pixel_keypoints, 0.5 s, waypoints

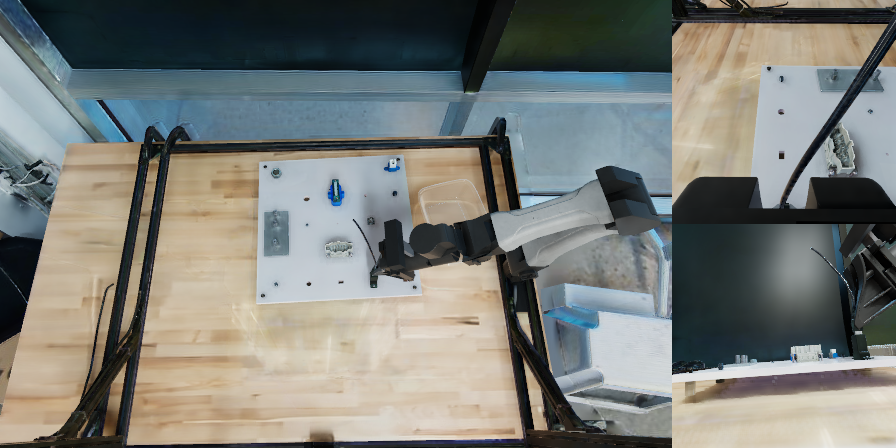R 92 105 1007, -83 24 51, -3 -92 39, 6. Camera 1069, -1 -39 -92

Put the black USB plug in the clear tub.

R592555502542577504541565502
